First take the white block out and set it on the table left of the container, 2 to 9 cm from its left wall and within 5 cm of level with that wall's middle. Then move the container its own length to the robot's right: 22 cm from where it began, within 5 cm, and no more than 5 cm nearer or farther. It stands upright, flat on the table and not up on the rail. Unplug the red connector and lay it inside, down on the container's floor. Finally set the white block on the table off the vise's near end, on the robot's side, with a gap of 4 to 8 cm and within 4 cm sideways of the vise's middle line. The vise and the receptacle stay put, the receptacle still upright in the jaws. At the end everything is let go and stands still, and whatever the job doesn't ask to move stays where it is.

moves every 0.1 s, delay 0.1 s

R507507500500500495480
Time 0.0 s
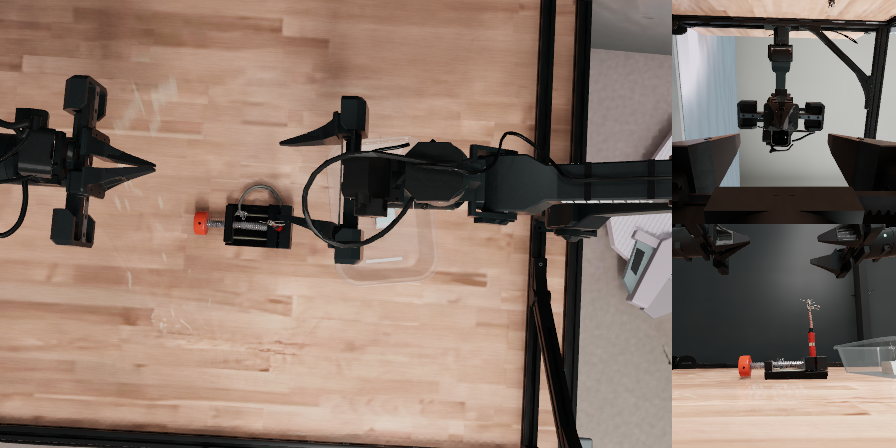C586 R484698274401512504496502400080

R514514500500499490480
R520523500500499484487
R524526500500498482500
R526527500500498481500
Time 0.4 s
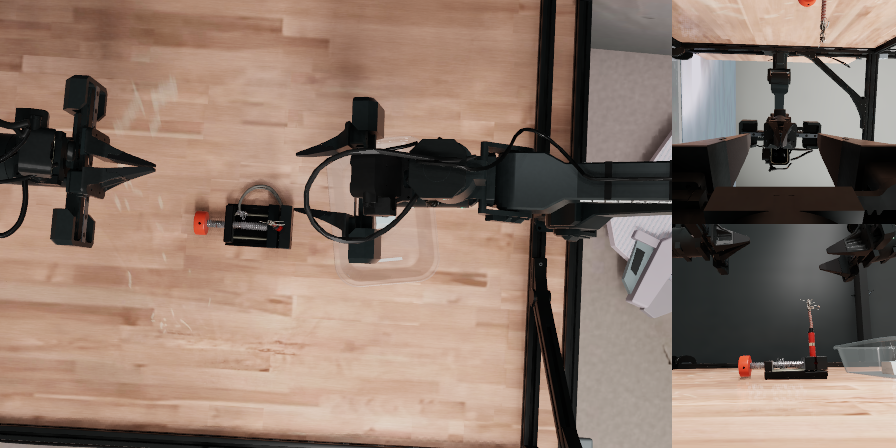C586 R490704274404527503498502400061

R526527499500498481500
R526527499500499481500
R527527500500499481500
R526529500500498481500
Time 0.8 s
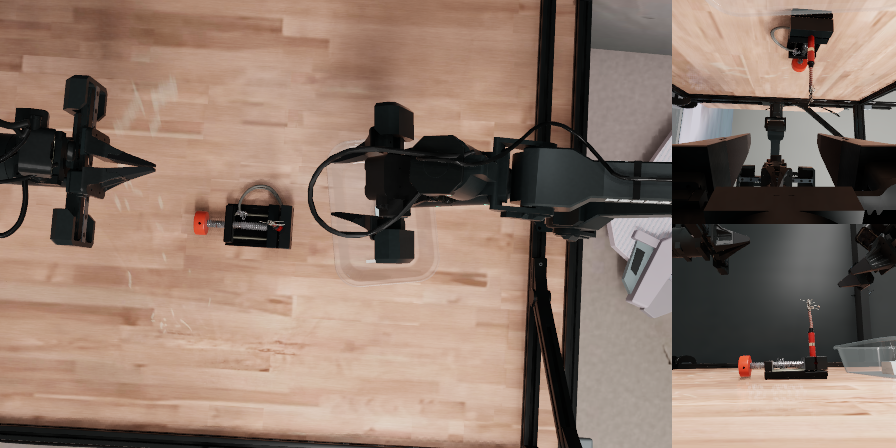C586 R501714274414552501500502400061

R524530500500498481500
R514519500501499488500
R513519500501499489500
R517527501500499485500
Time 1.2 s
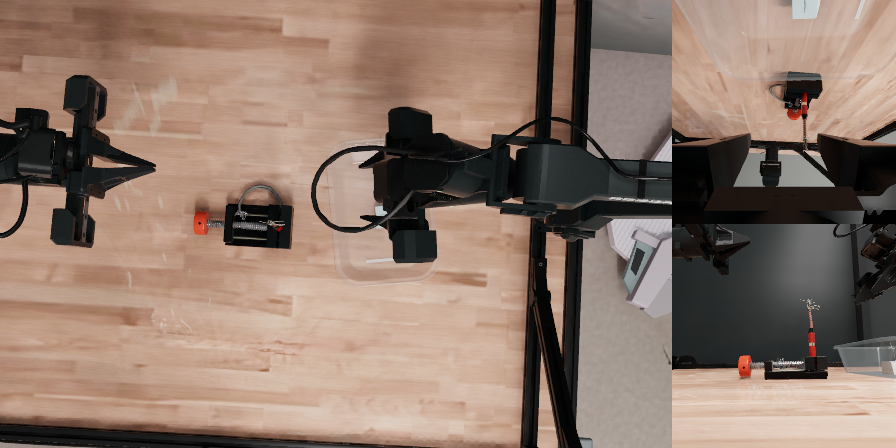C586 R510723273427569499503502400061

R514521500500499488500
R511521500500499489500
R510522500500499489500
R512523500500499489500
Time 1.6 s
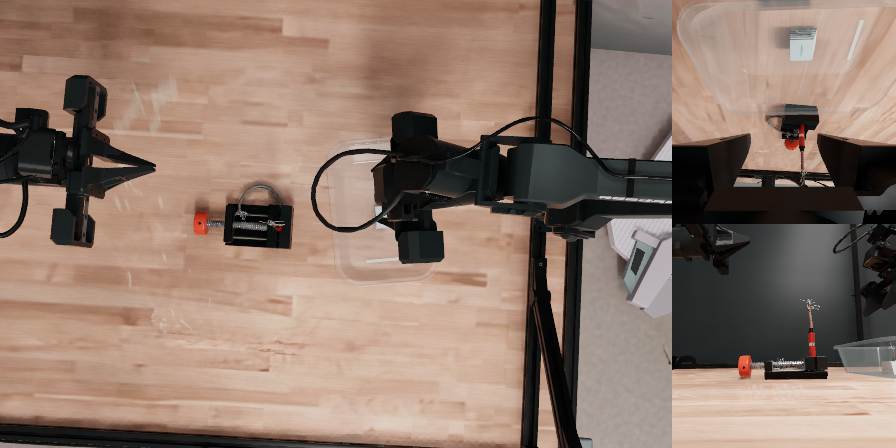C586 R515732273440580498505501400061

R509515500500499492500
R506512500500500494500
R505512501500500495500
R504512500500500495500
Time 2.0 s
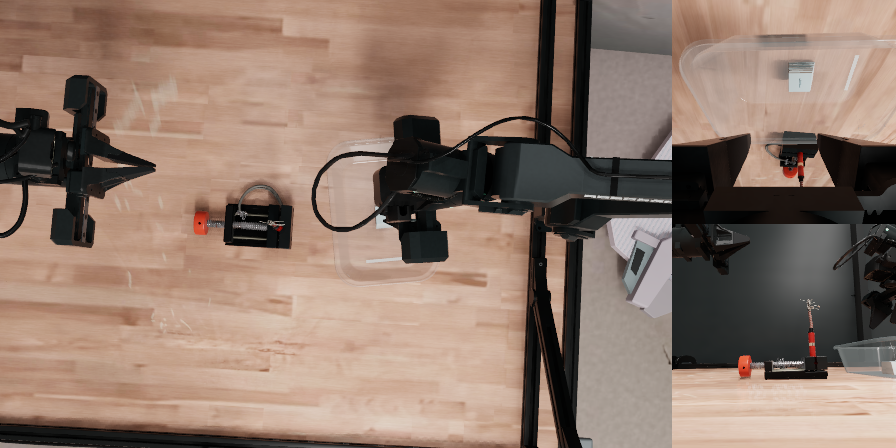C586 R518738273449586497506500400061

R503510500500499496500
R503508501500500496500
R503506501500500497500
R503506500501500497500
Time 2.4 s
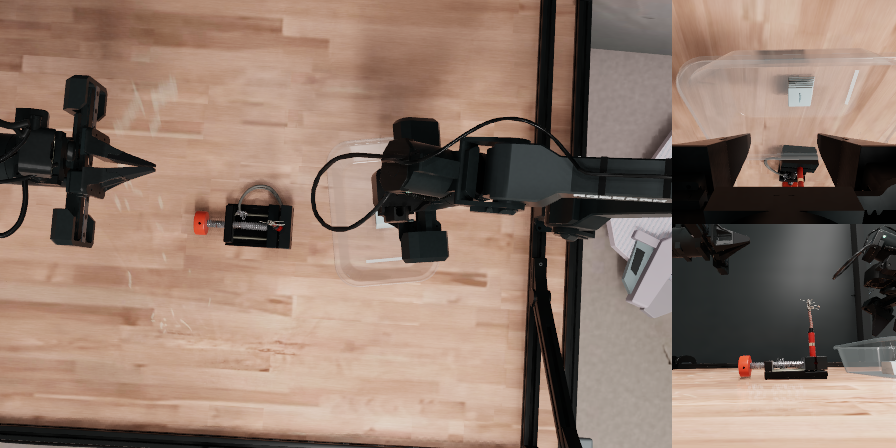C586 R519741273453588497507500400061

R503507500501500497500
R503507500500500497500
R502504501
hold
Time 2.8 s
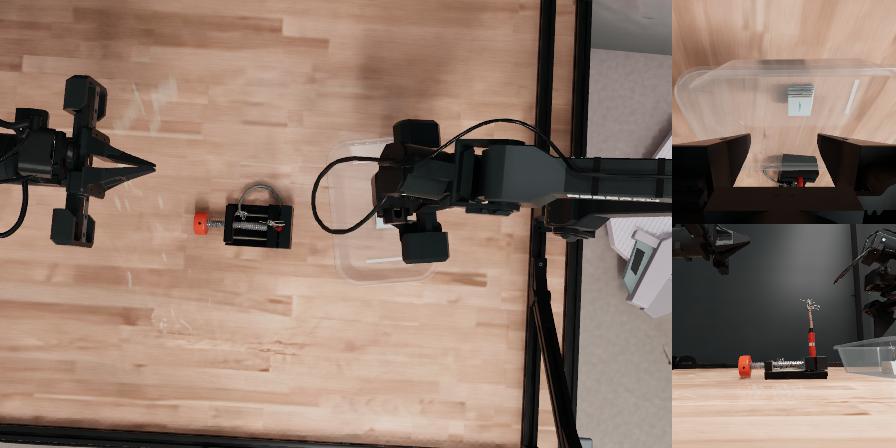C586 R520744273456590497507500400061

hold
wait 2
R501504496500500495500
R501507492500500491500
R500516488500501488500
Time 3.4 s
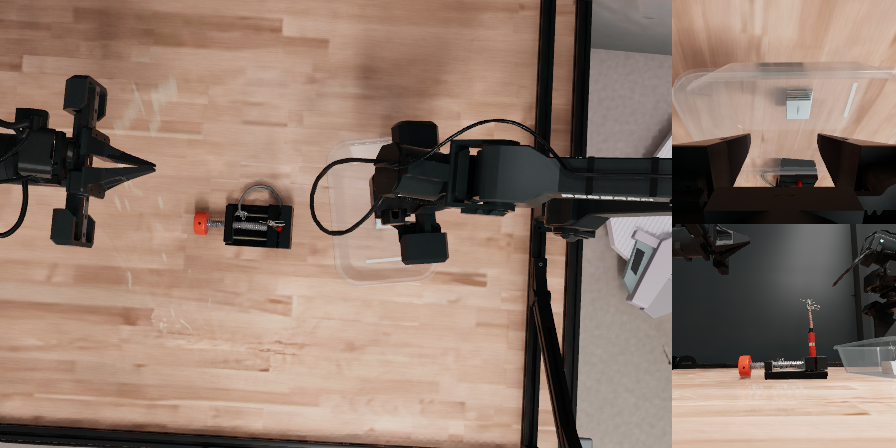C586 R521745272460592497508500400061

R499520488500501487500
R498516492501501490500
R497513497501501495500
R497513499
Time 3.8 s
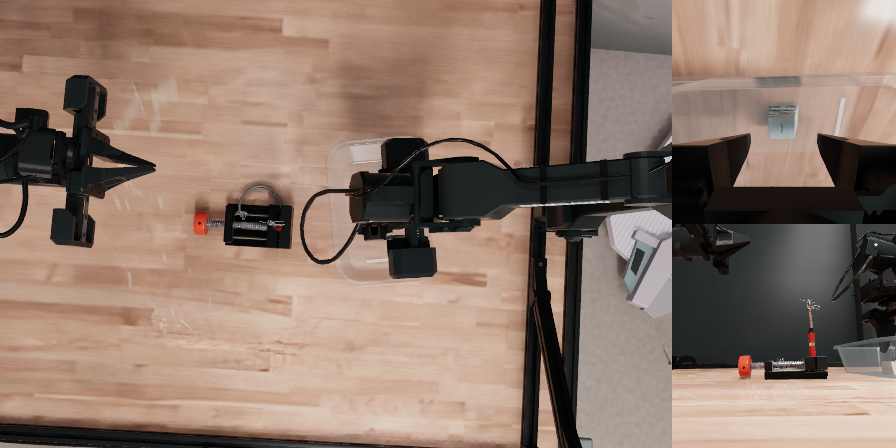C586 R520751268475597498507499400061

R498513500
R498511499
R499508499
R499507500
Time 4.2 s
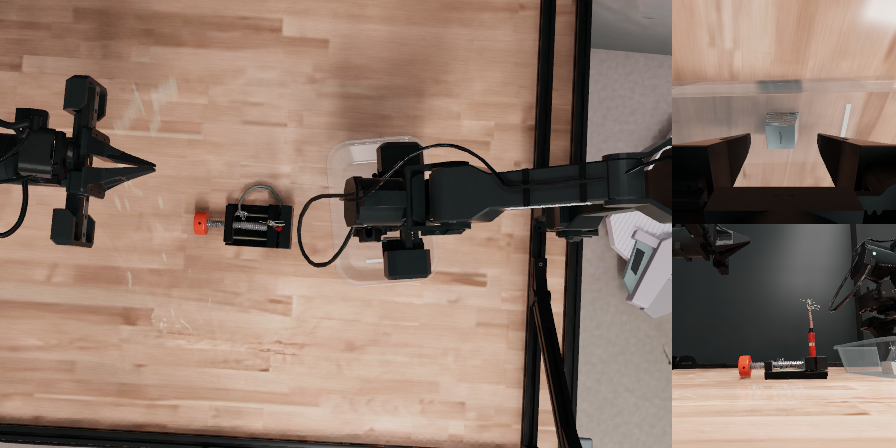C586 R520755268475597498506499400061

R498506500
R499506500500500499500
R499506500
R498504500
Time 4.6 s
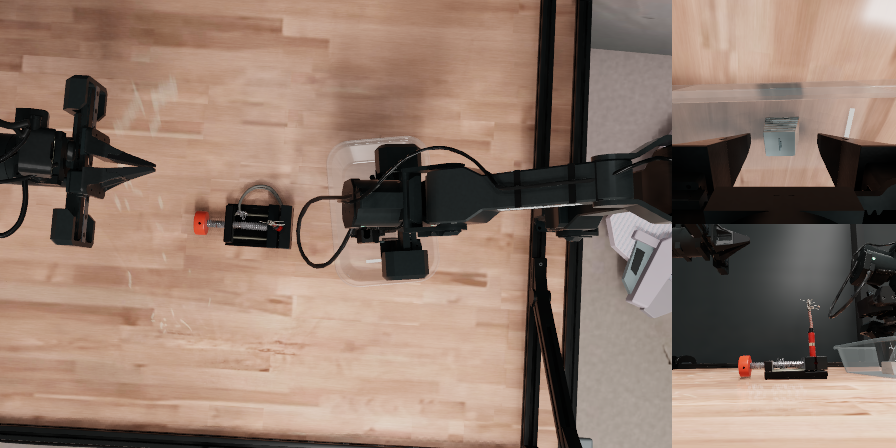C586 R519758268476597498506499400061

R500503500
hold
hold
hold
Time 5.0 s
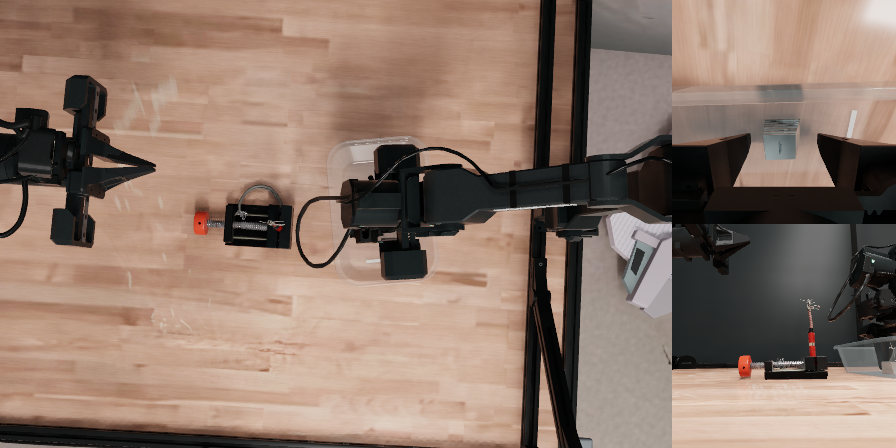C586 R519759268476597498506499400061

hold
R500499500500500500460
R500500500500500500460
R500500500500500500460
R500500500500500500471
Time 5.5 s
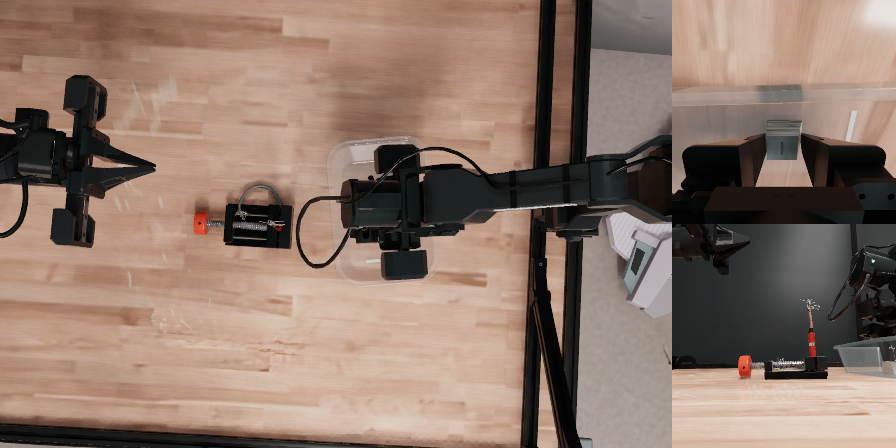C586 R519759268476597498506499400030

R500500500500500500471
R500500500500500500471
R501487498
R501473495
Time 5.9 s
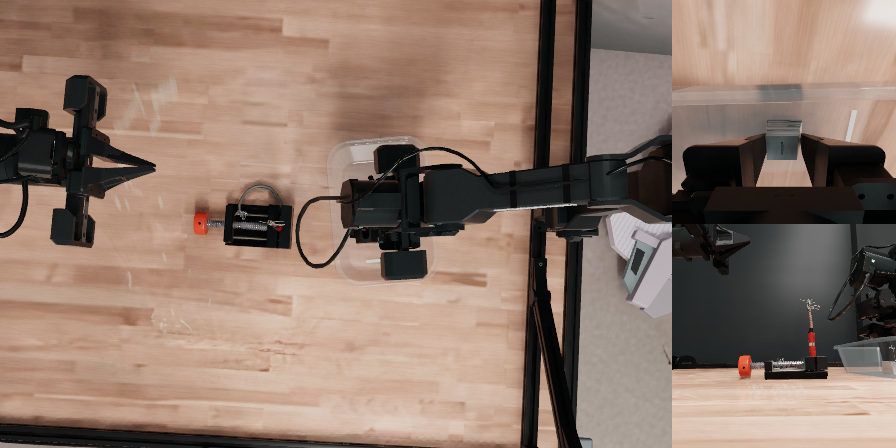C586 R519758268476597498506499400030

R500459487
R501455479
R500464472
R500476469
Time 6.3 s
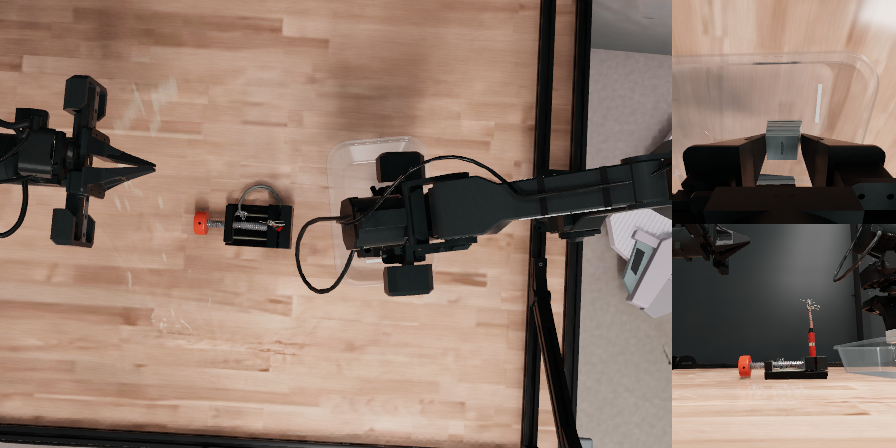C586 R519743262476597498506499400030

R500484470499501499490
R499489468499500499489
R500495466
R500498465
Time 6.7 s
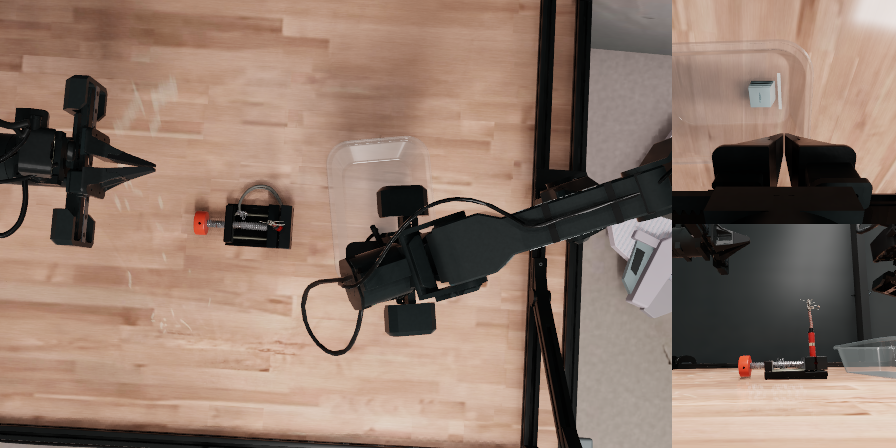C586 R519737251477597498506499400000

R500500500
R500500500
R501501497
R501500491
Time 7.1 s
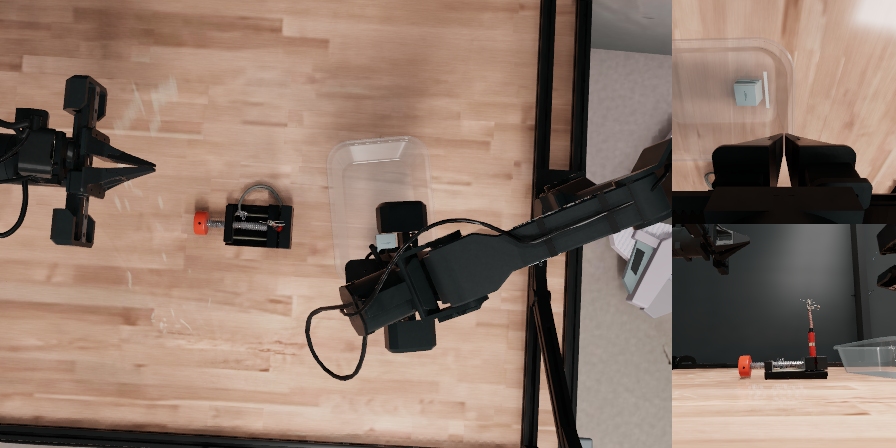C586 R519737245477597498506500400000

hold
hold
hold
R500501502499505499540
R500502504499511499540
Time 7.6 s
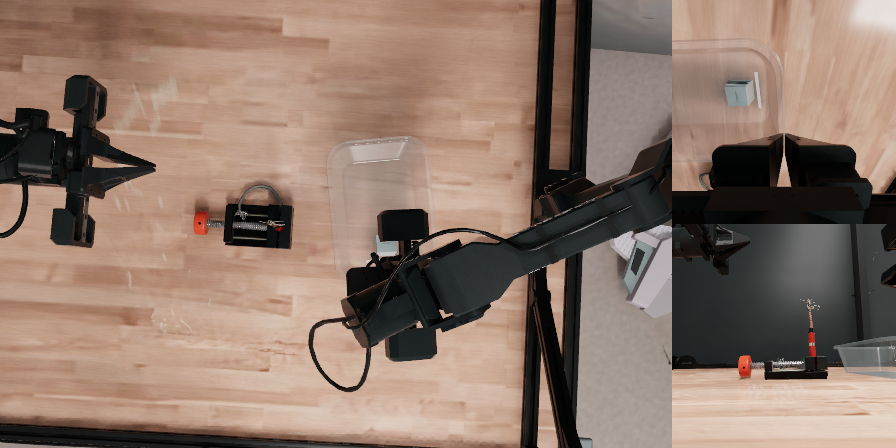C586 R519737243477597498505499400004

R501504506498517498540
R500504507498520497531
R501504507498520497518
R501504507498520498508
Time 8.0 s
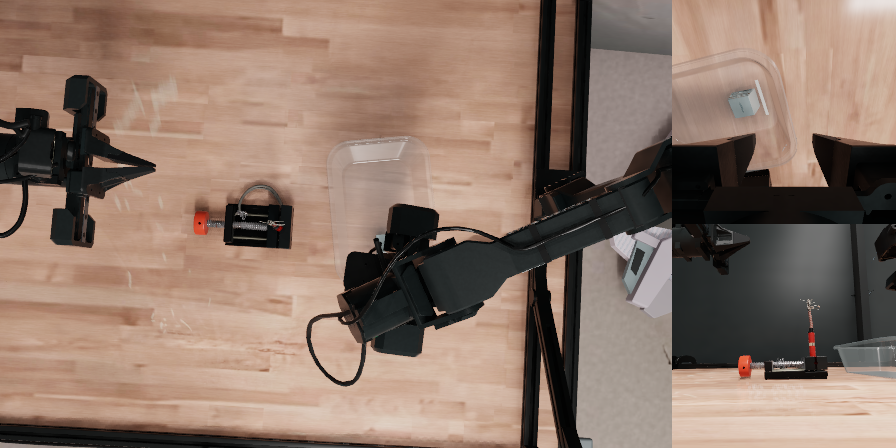C586 R519738245480598501482497402055

R500504507498520498500
R500505507498521497500
R500504507497521498500
R501504506497521498500
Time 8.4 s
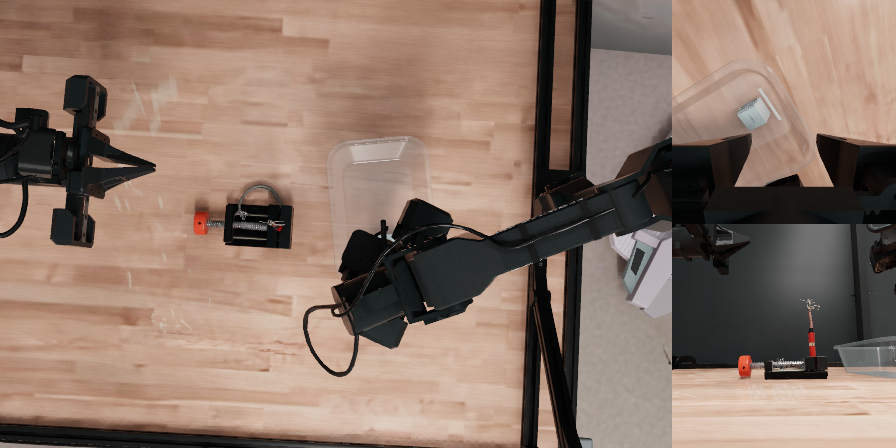C586 R519740248483599504459496409059

R501504507498520497500
R501505507498520497500
R501504507497521498500
R500503506497521498500
